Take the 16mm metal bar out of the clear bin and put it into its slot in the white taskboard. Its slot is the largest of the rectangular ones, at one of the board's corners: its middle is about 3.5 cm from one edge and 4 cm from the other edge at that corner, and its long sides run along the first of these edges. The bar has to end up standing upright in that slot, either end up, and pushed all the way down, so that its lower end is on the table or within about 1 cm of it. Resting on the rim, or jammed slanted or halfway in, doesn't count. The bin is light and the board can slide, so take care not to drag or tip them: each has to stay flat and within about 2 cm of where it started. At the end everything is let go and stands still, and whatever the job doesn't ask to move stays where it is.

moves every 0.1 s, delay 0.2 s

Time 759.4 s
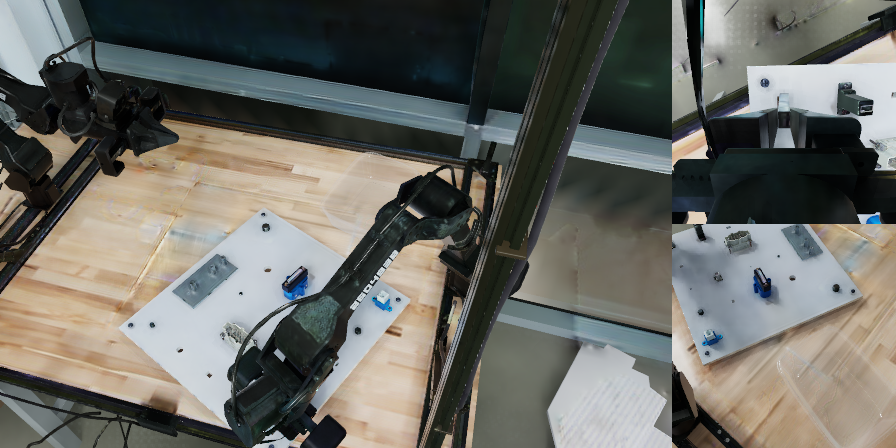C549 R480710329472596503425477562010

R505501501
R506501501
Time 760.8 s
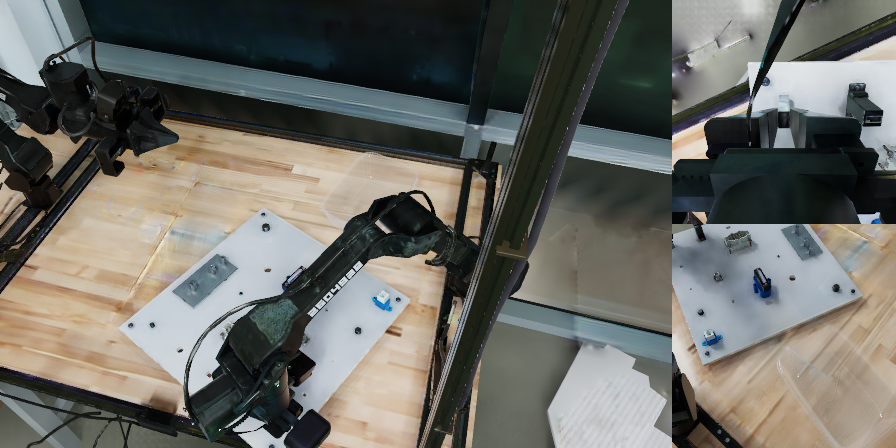C549 R479712330498600501422498563010

R499502499
hold
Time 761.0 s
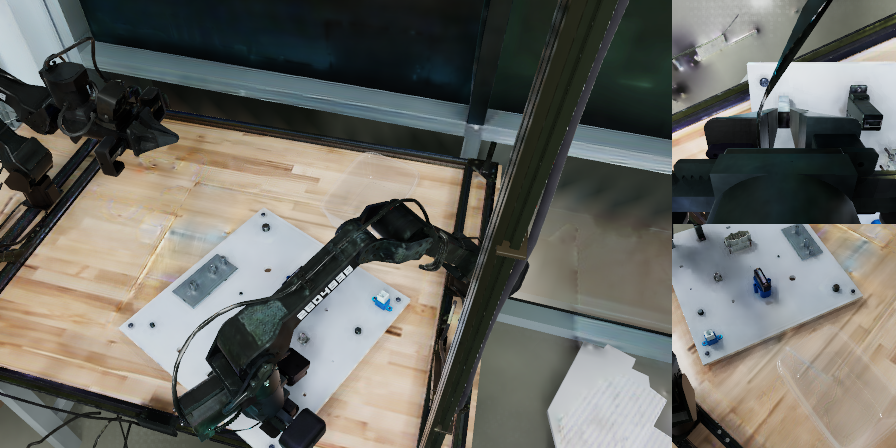C549 R478712330502600501422501563010

hold
hold
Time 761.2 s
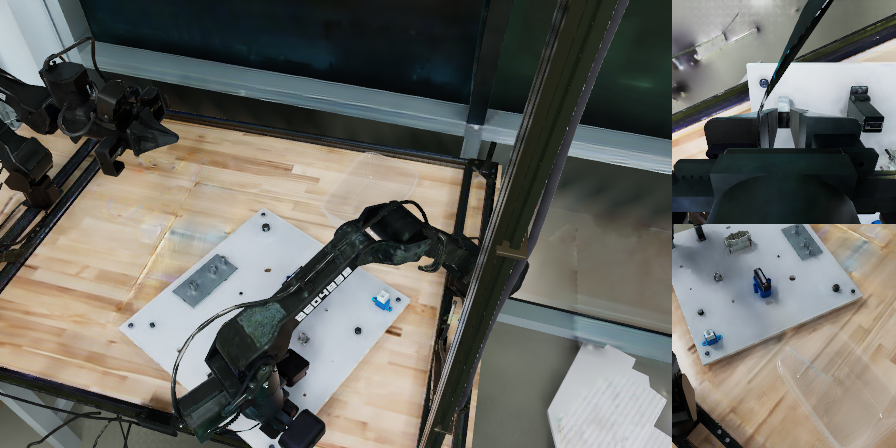C549 R478712330503600502422501563010

R500504500
R500507500
R500506500
R500504500
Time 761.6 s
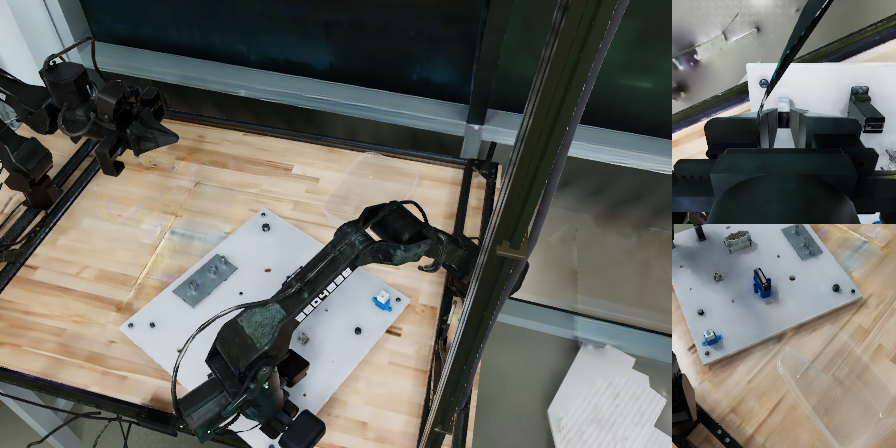C549 R478713330503600502422501563010

R500505500
R500506500
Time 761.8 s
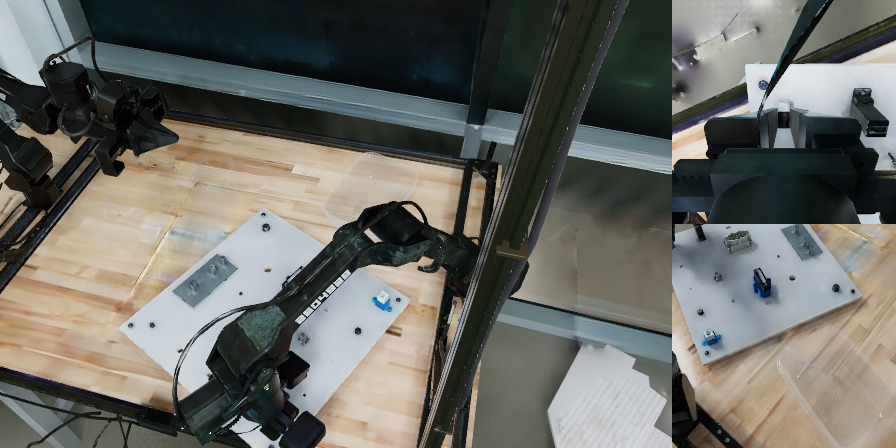C549 R478714330503600502422501563010

R500505500
R500504500
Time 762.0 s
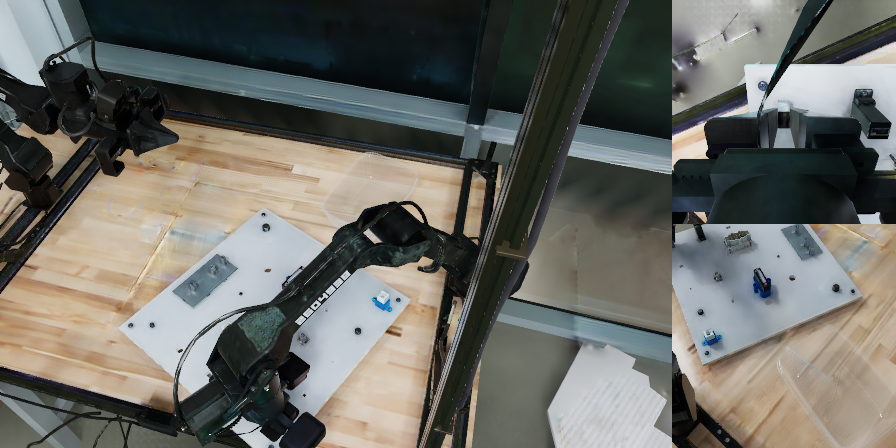C549 R478715330503600502422501563010

R500504500
R500504501
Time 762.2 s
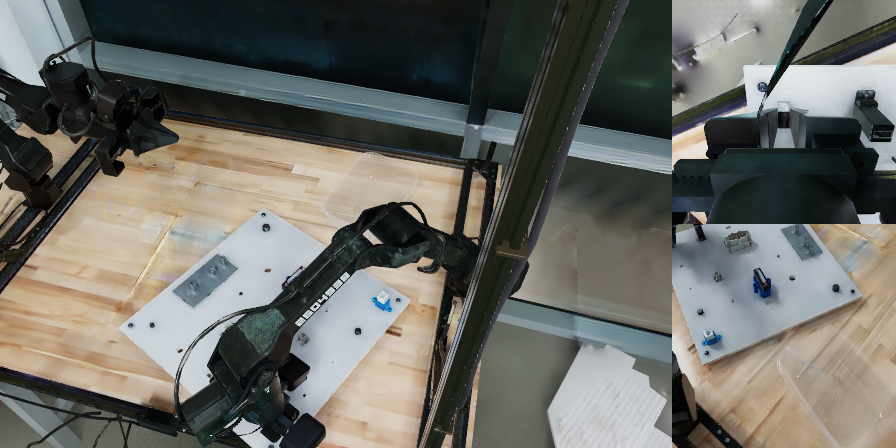C549 R478716330503600502422501563010

R500502501
hold
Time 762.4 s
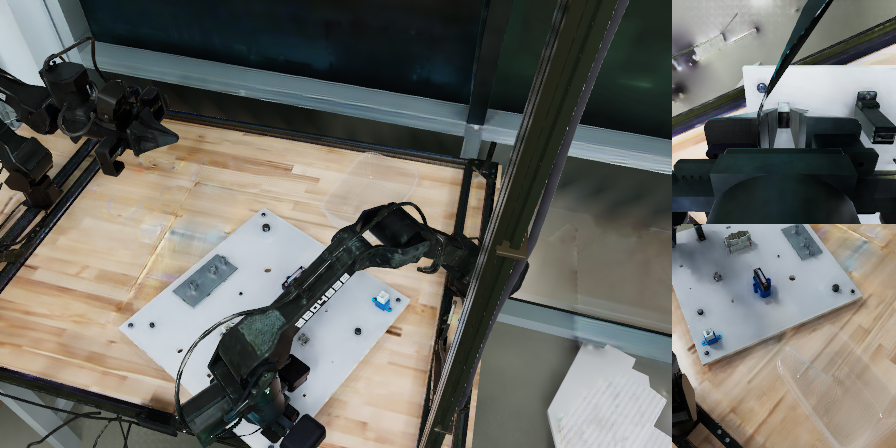C549 R478717330503600502422501563010

hold
hold
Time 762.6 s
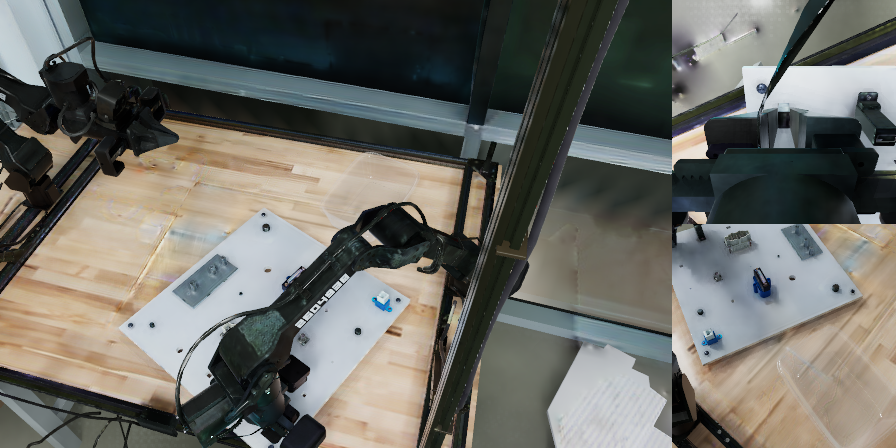C549 R478717330502600501422501563010

R500500500500500500517
R500500500500500500517
R500500500500500500514
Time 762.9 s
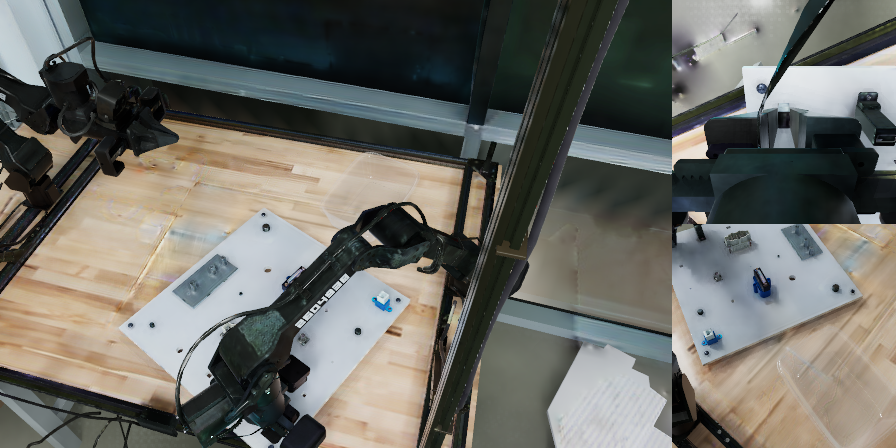C549 R478717330502600501422501563011

hold
hold
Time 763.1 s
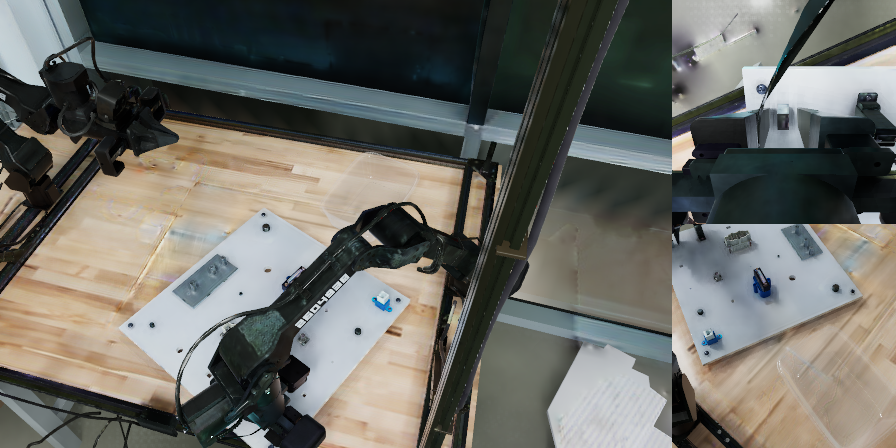C549 R478717329502600501422501563024

hold
hold
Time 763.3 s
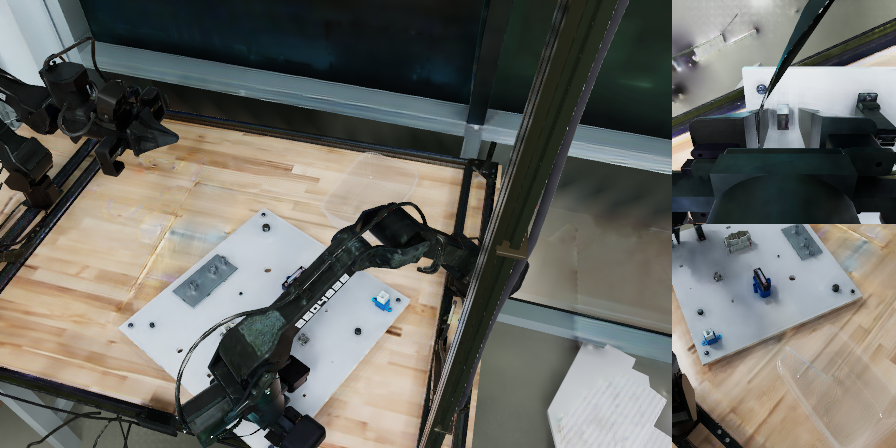C549 R478717329502600501422501563026

R500491500
R500483500
R500475499
R500473501
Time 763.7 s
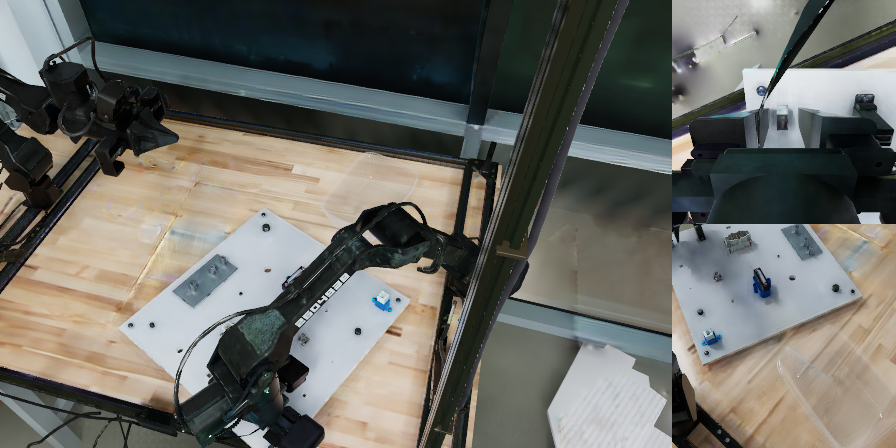C549 R478715329502600501422501563026

R500471500
R500472499
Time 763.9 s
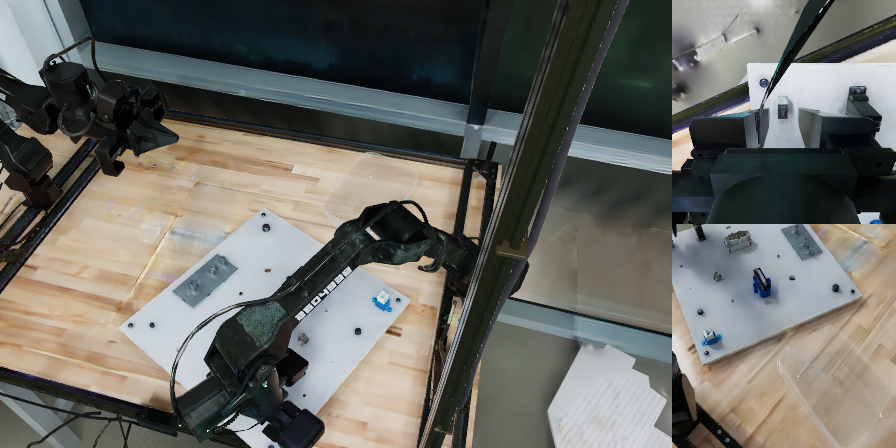C549 R478710329502600501422501563026

R500472500
R500472500
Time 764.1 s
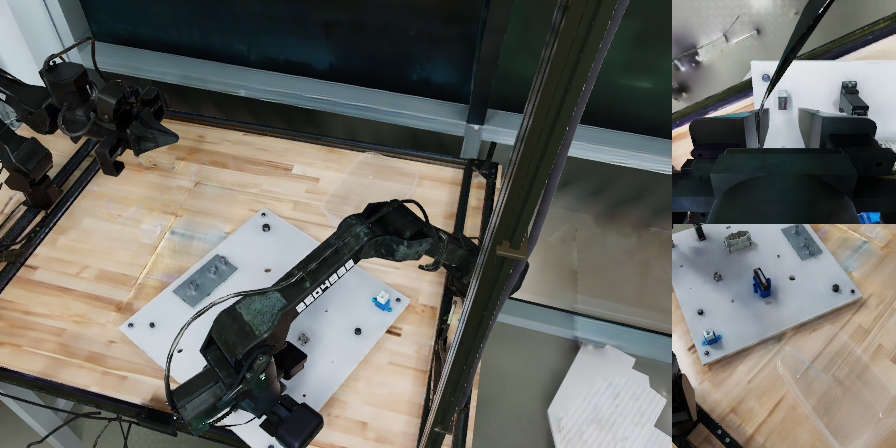C549 R478705329502600501422501563026

R500483500
R501495500
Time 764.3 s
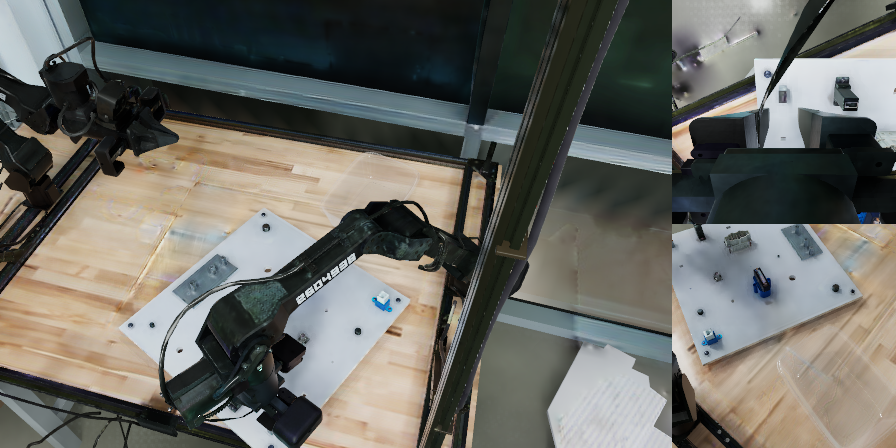C549 R477699329502600501422501563026

hold
hold
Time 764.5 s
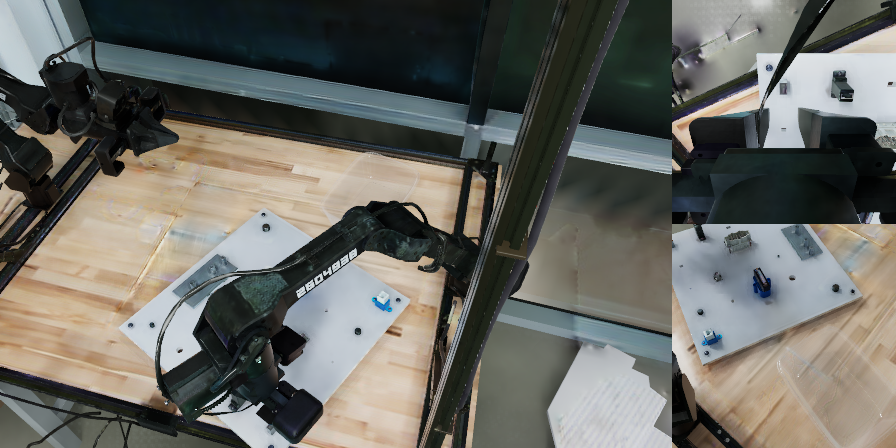C549 R478696329502600501422501563026

hold
hold
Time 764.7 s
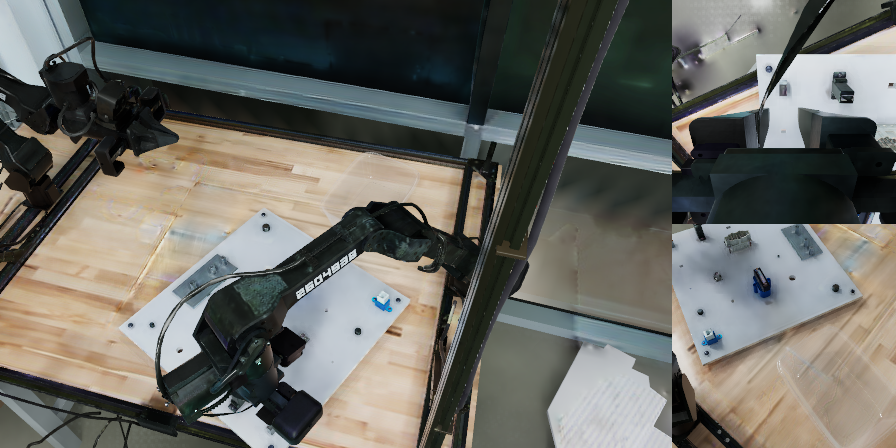C549 R478696329502600501422501563026

hold
hold
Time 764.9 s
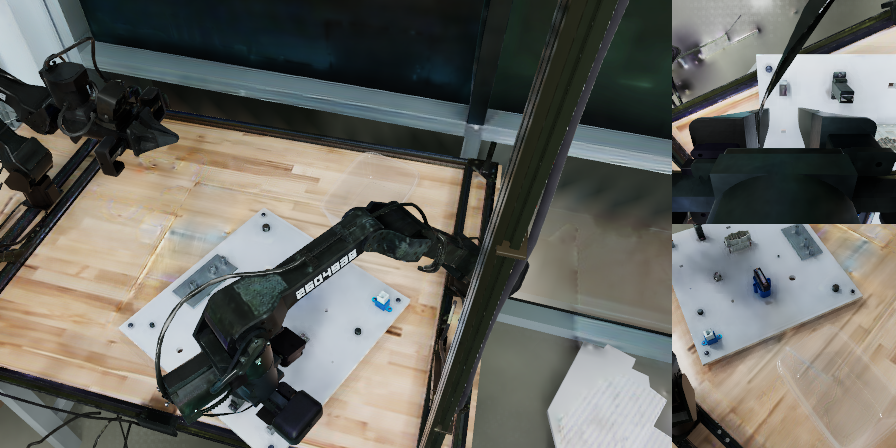C549 R478696329502600501422501563026

hold
hold
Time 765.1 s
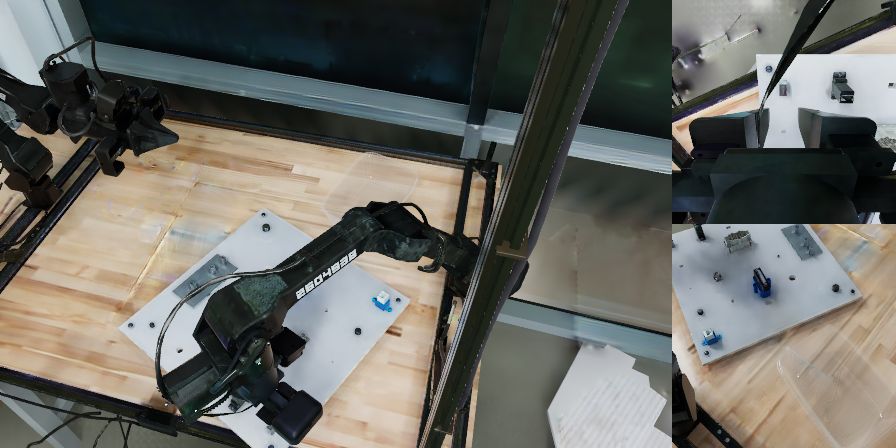C549 R478696329502600501422501563026

hold
hold
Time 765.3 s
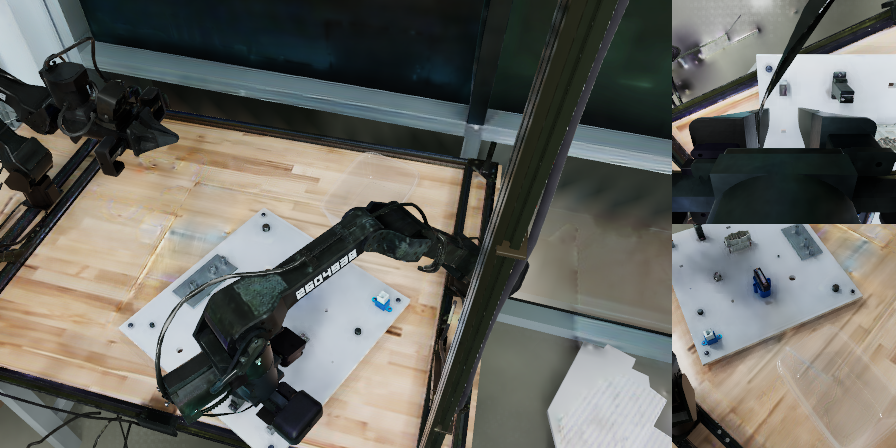C549 R478696329502600501422501563026

hold
hold
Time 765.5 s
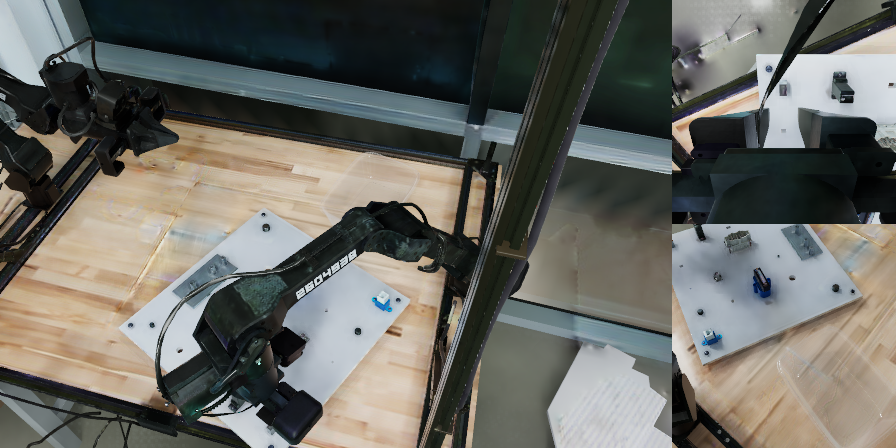C549 R478696329502600501422501563026

hold
hold
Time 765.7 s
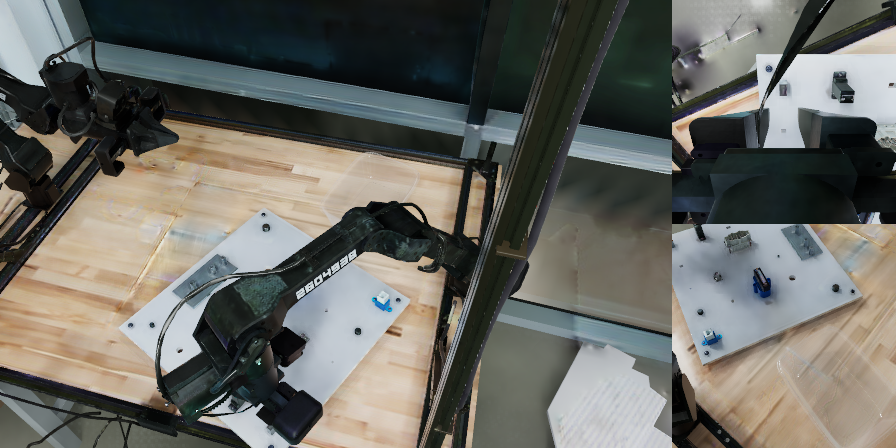C549 R478696329502600501422501563026

done
